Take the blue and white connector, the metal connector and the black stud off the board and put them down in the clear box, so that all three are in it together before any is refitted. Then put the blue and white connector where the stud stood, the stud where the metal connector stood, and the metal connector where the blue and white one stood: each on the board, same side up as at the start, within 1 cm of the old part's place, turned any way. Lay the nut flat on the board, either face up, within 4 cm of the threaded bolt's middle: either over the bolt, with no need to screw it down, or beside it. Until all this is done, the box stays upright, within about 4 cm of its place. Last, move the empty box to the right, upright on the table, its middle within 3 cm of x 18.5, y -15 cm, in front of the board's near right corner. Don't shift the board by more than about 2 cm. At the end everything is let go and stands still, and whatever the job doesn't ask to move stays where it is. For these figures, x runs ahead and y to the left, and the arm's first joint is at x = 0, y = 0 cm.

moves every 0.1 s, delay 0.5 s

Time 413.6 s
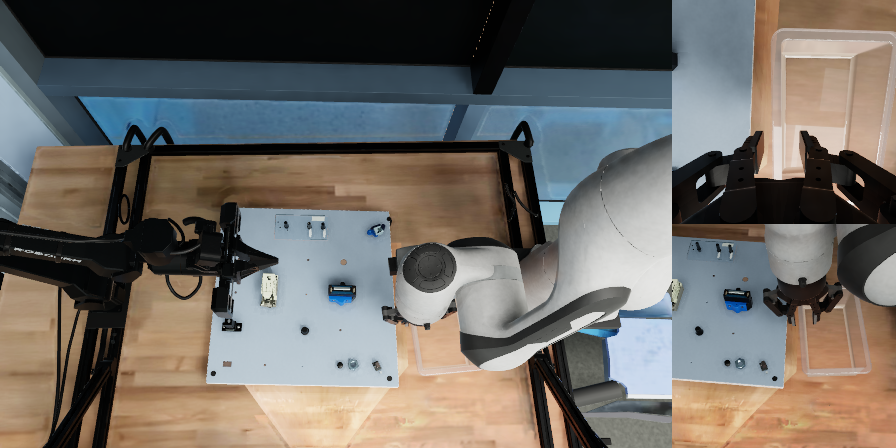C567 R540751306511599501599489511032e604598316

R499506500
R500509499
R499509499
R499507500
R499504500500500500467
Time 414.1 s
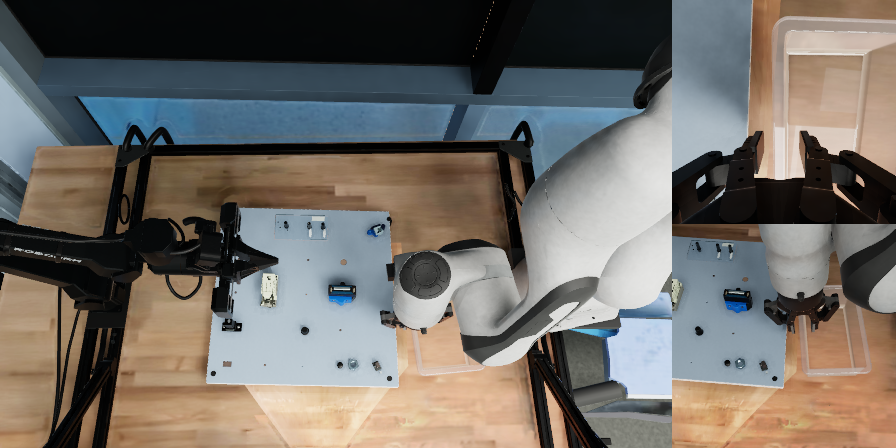C567 R539757307510599502599489510032e591599320

R499502500499500500467
R499501500500501500471
R499501500500501500480
R500501499500500500488
R500501499499500500488
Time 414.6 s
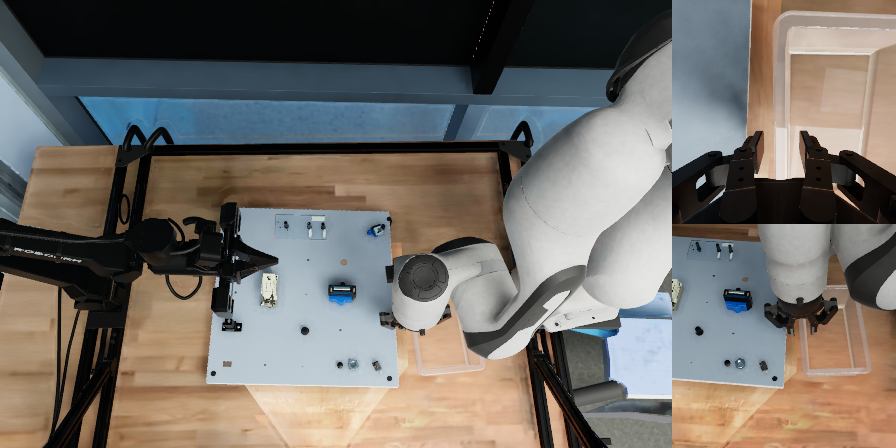C567 R540760306511599501599489511029e587600323

R500501499499500500488
R500492499
R500483499
R502480512
R505483525501501500490
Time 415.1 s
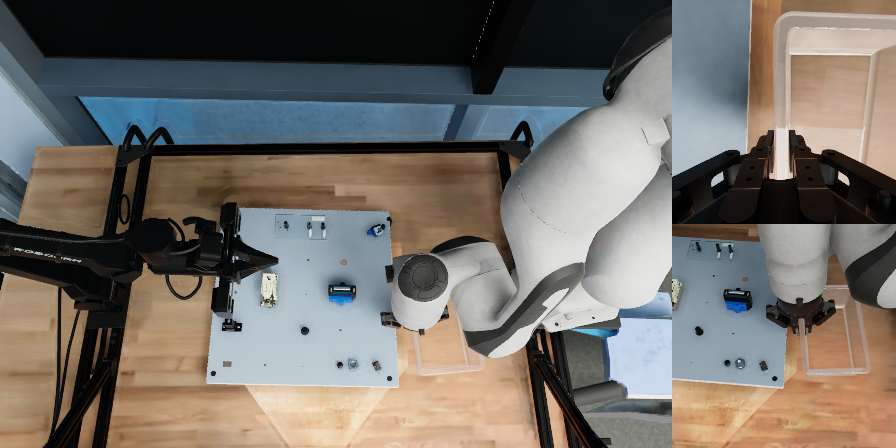C567 R539760307510599501599489510012e588600322

R507493534
R506497533
R505499532501501500490
R505500533501502500490
R505500534
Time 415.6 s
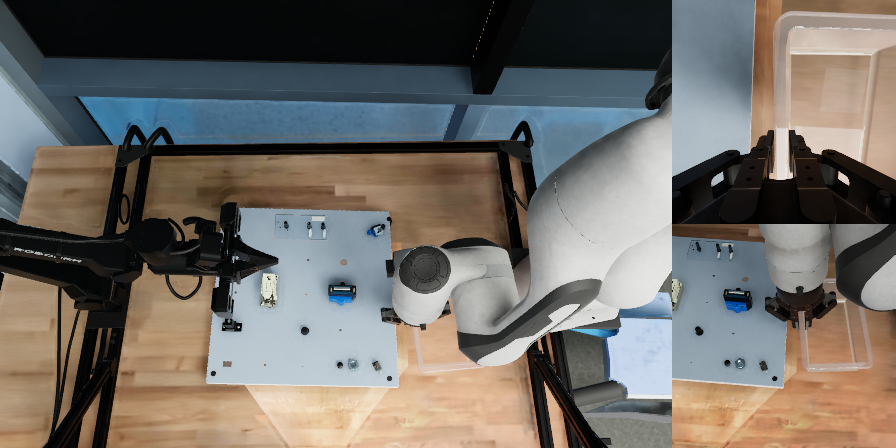C567 R540754313510599501599490509012e597598319

R505500534500501499490
R505500534
R504500534500501499490
R505500533
R505500532501501500490
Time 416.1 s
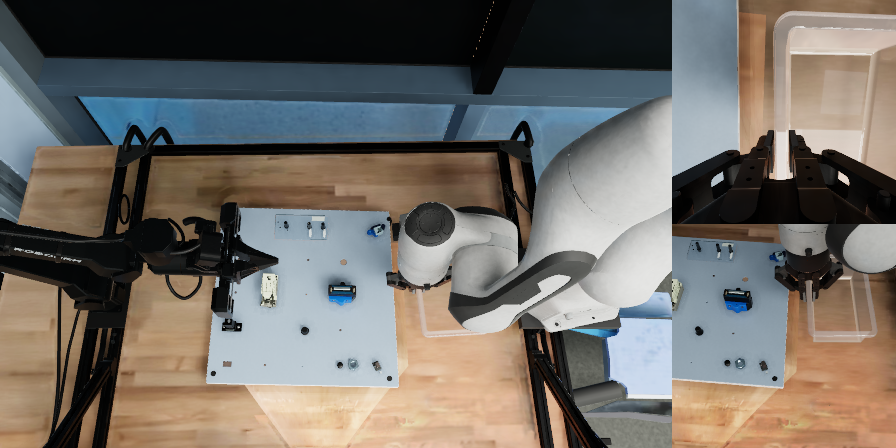C567 R543754327511599500599489507012e601597320

R504500533501501501490
R505501533501501501490
R505501532
R504501529500501500490
R502500519
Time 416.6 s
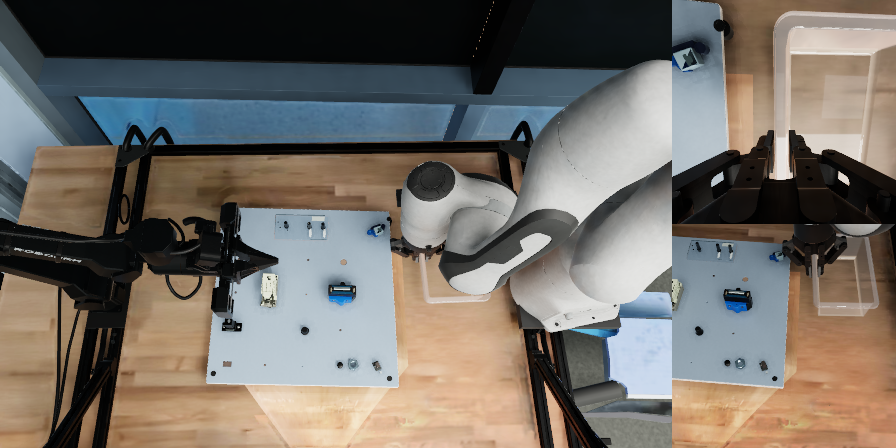C567 R545754346512599500599488504012e599597325

R501504515
R501506512501501500490
R502507514
R502505512
R500503508
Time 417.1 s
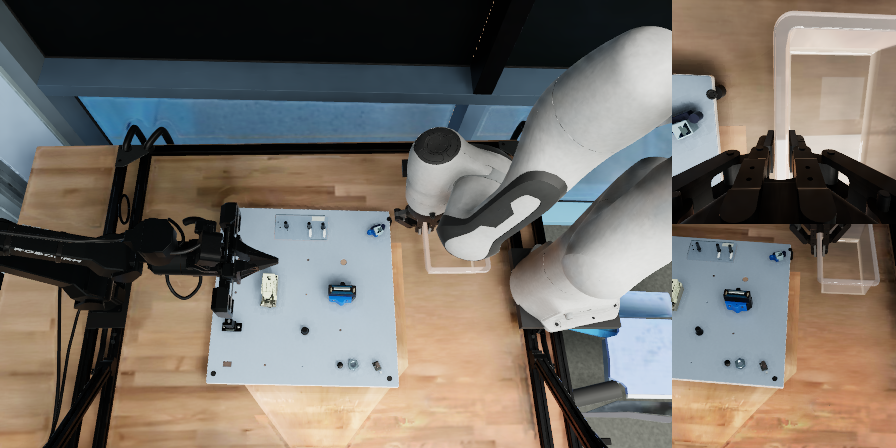C567 R547754359511599500599489503012e597598330

R499501504
R500503502
R500505501
R500507501
R500507501
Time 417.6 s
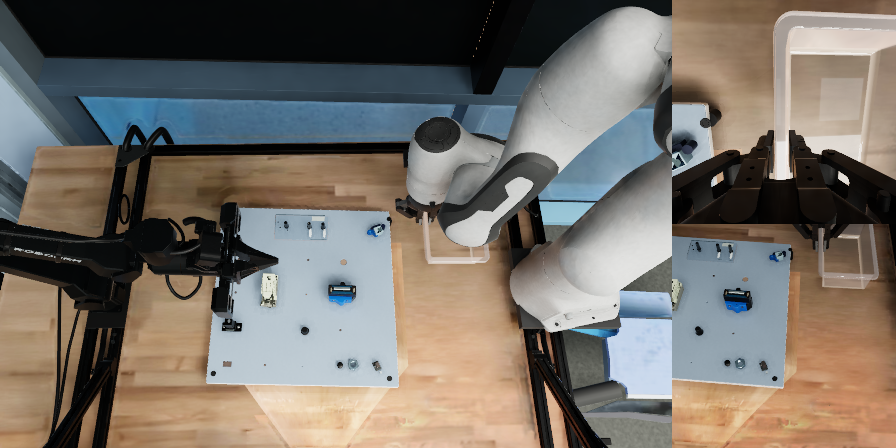C567 R548757364511599500599489502012e594599335

R500503501
hold
R500500501500500501524
R500500501500500501524
R500500501500500501523
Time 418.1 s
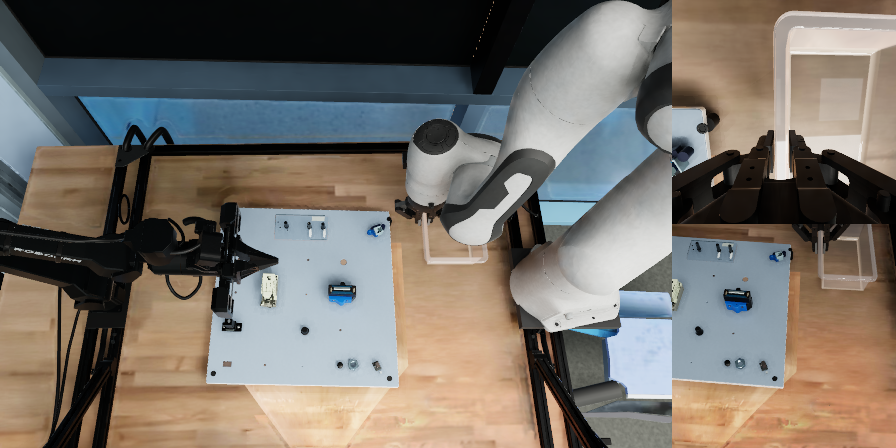C567 R548760364511599500599489502012e592599339

R501500500500500500515
R500500500500500500506
hold
hold
R498486500
